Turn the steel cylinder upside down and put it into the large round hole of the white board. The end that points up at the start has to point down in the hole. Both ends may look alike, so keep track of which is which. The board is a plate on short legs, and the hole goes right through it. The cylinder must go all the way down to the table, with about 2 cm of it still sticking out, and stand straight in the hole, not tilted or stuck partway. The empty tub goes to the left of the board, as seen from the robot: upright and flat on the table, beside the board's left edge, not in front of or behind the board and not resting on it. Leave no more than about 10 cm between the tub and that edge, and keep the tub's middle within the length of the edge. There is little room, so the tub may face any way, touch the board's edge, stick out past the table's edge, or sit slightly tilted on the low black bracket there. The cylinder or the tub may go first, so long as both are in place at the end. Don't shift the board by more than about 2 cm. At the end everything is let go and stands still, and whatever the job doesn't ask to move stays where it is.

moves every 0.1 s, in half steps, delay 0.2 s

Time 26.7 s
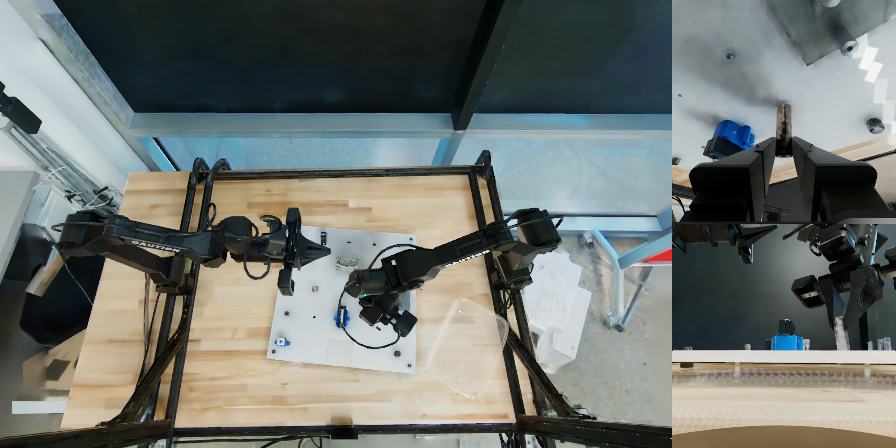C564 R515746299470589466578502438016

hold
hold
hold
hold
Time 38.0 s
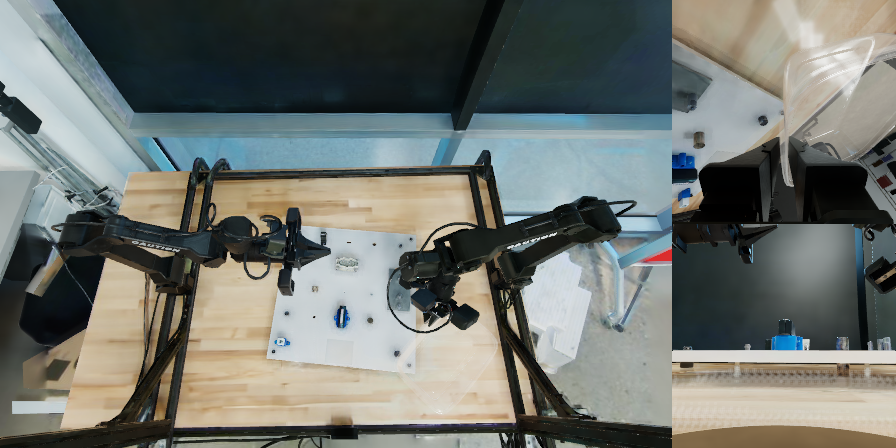C564 R546729293484582444563465430007

R437496477498520502494
R439498479498522500494
R433496477500524500494
R443496481500522500494
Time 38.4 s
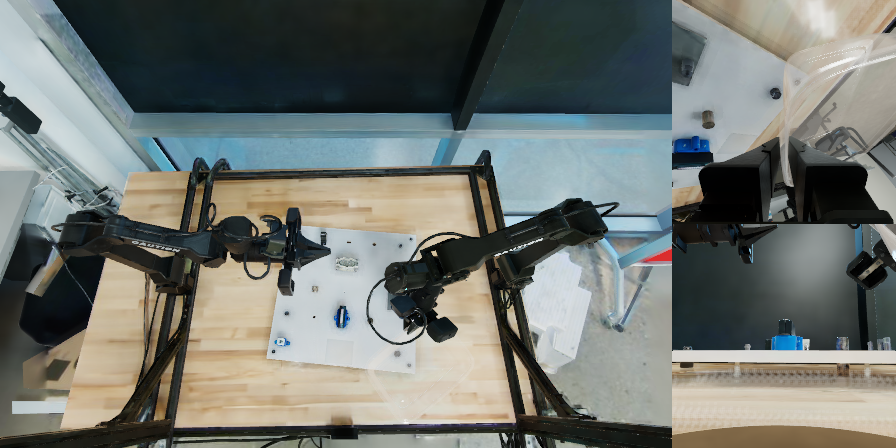C564 R534729288475581447552465422007

R443496481498522502494
R437496479498524502494
R447496482500520500494
R447496482500522500494
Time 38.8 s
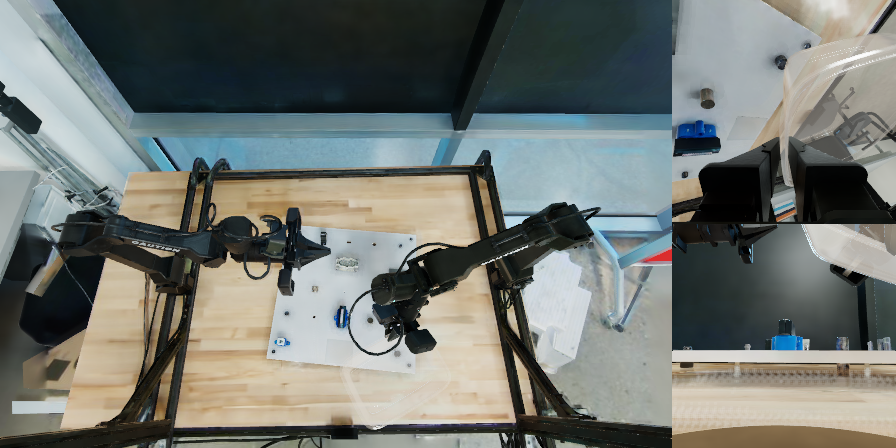C564 R522729284467581452538465415007

R437496477500526502494
R451496482498520502494
R451496484498520500494
R441498481498526500494
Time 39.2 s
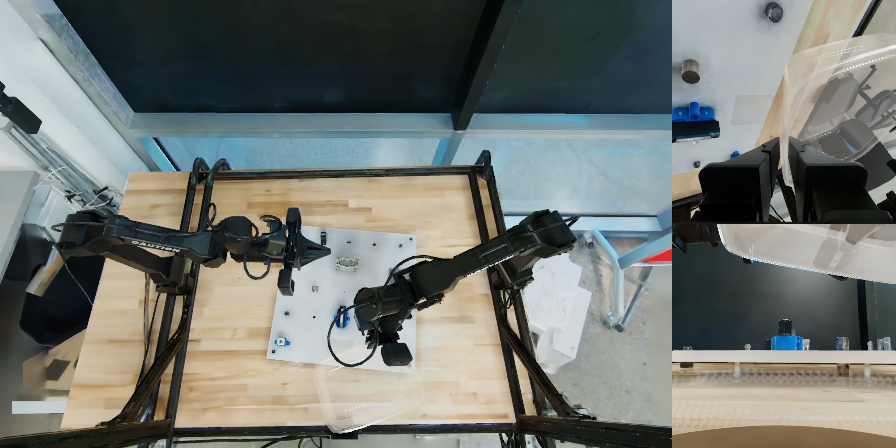C564 R512729280459581457524465410007

R455496484498520502494
R457498486500520500494
R445496480500524500494
R435494479498532500494
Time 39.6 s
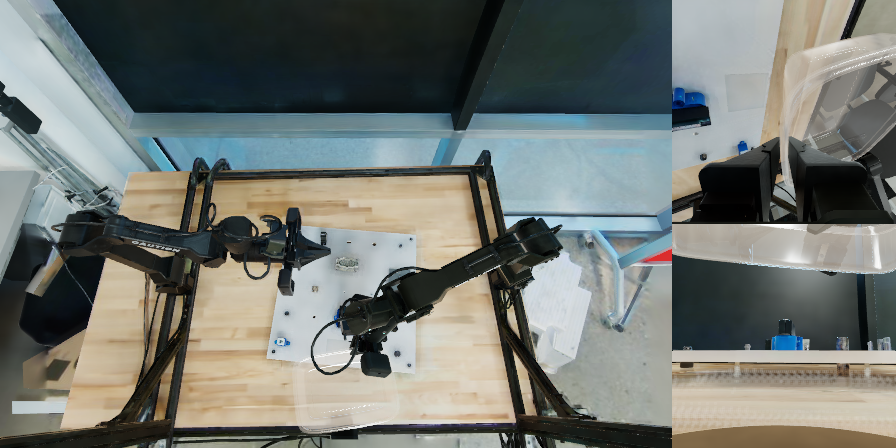C564 R502729277454581463513464407007

R437496479498534502494
R441498481498534502494
R443498481498532500494
R447504482498526500494
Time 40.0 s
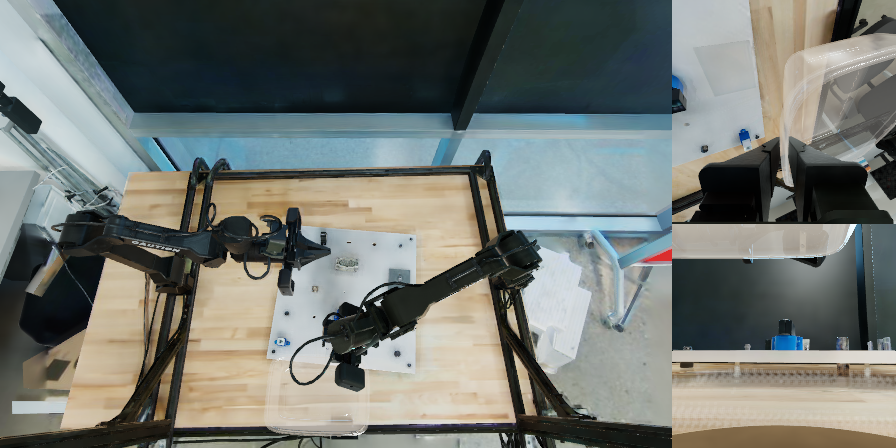C564 R490728273446580474491464407007

R449510484500522500494
R455518486500512502494
R461522486
R469528487
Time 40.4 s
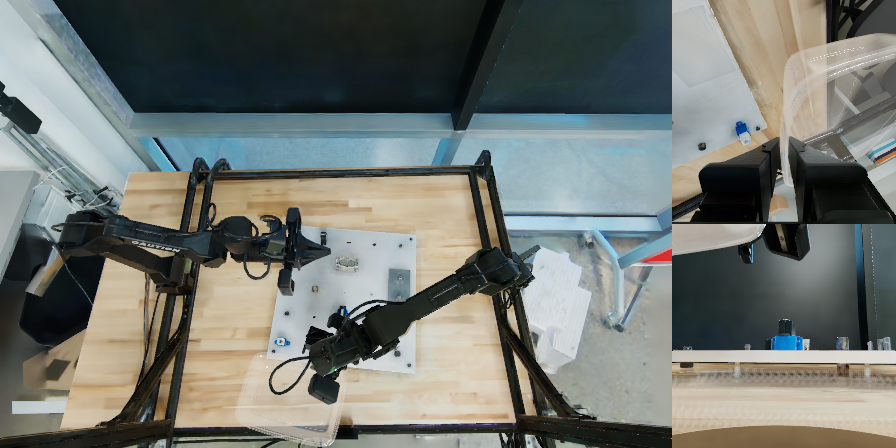C564 R480731269443580483477464410007

R474530491
R482534493
R486536495
R490534498
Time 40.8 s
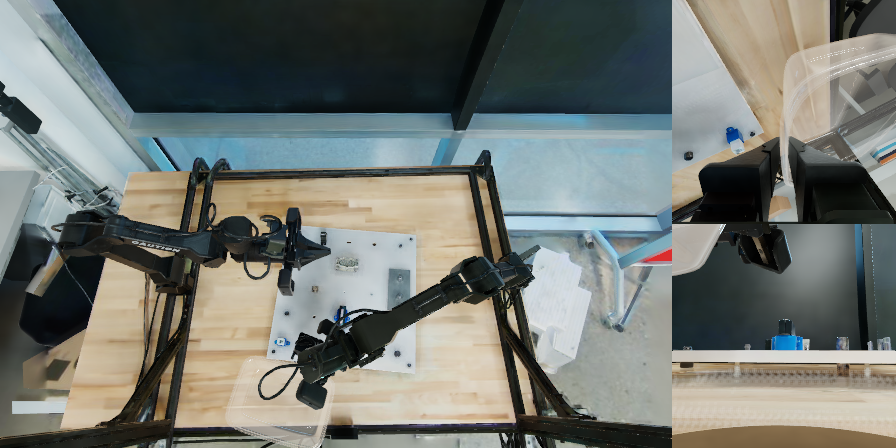C564 R475737267443580483477464410007

R494532498
R496530500
R498526498
R500516500
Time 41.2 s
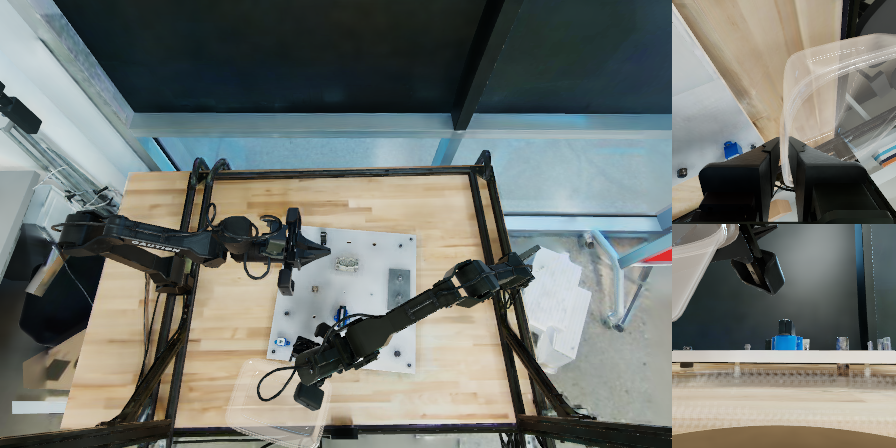C564 R474744267443580482477464410007

R500512500
R500512498
R498512498
R498512500
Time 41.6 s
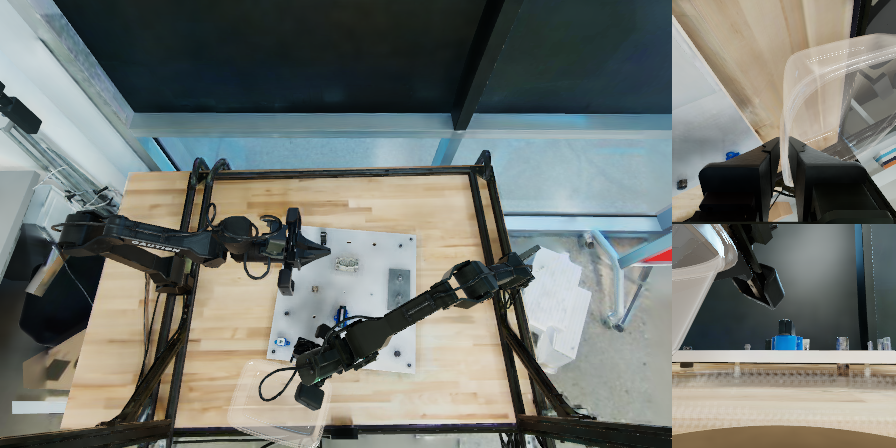C564 R474747267443580482477464410007

R500514502
R500510502
R500508500
R500510500
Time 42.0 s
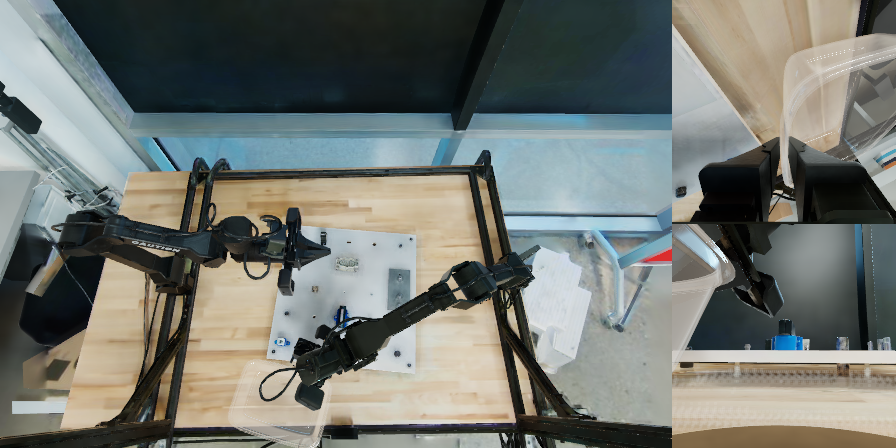C564 R474749267443580482477464410007

R500506498
hold
hold
hold
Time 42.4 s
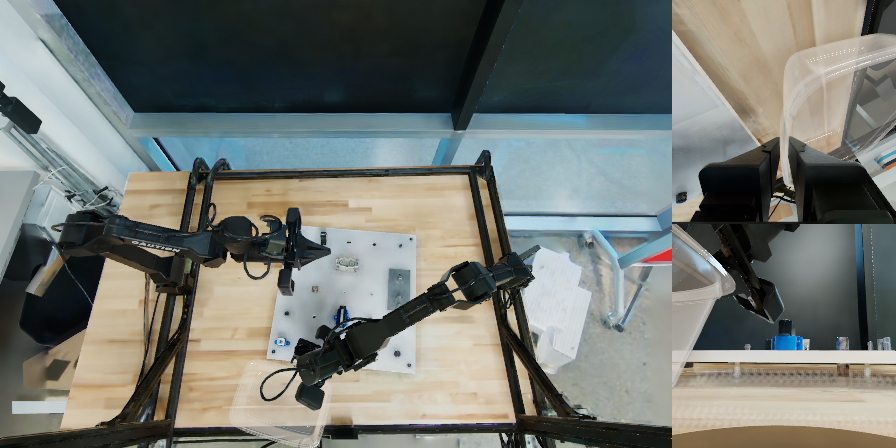C564 R474750267443580482477464410007

hold
R498500500500500500519
R498500500500500500519
R500500502500500500516
hold
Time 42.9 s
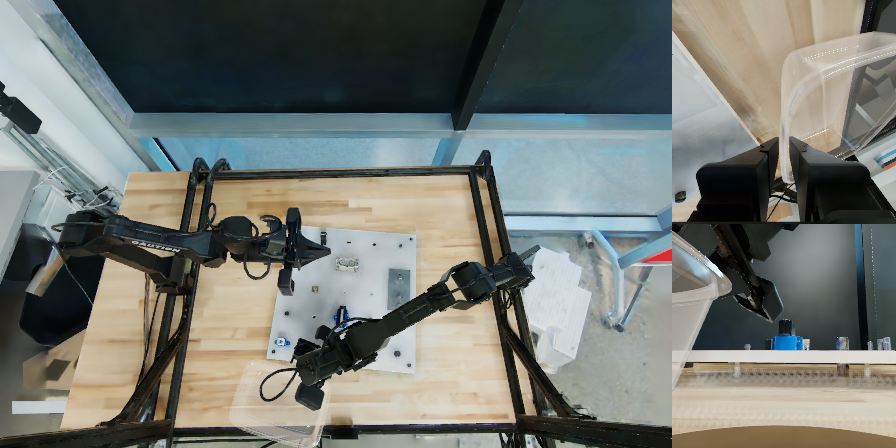C564 R474750267442580482477464410022

hold
hold
hold
R500484506
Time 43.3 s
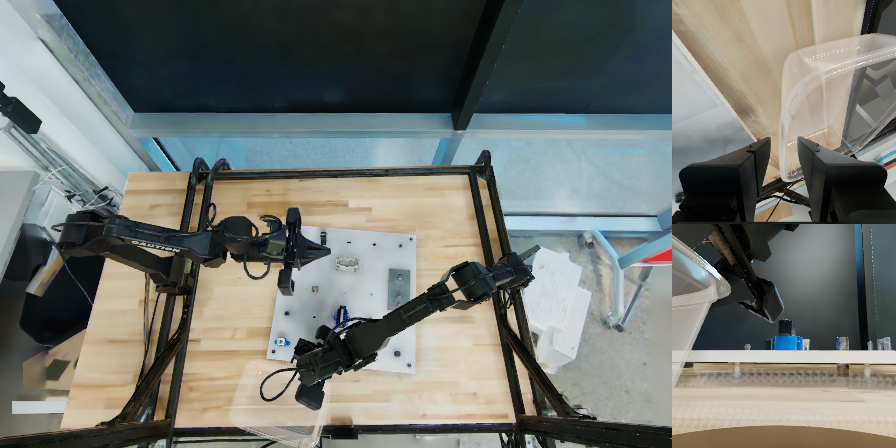C564 R474750267443580482477464410025

R503470512
R503450516
R505442518
R505444512
R502450508
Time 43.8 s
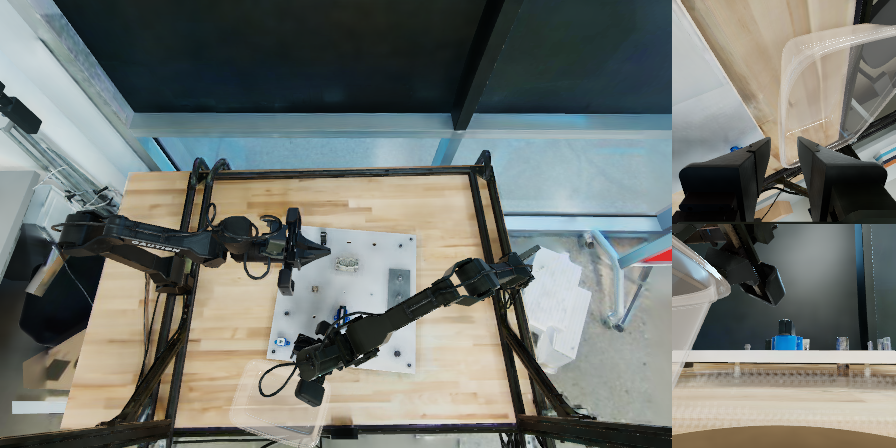C564 R474742269443580482477464410025

R502460504
R502466500
R502484500
R500494500
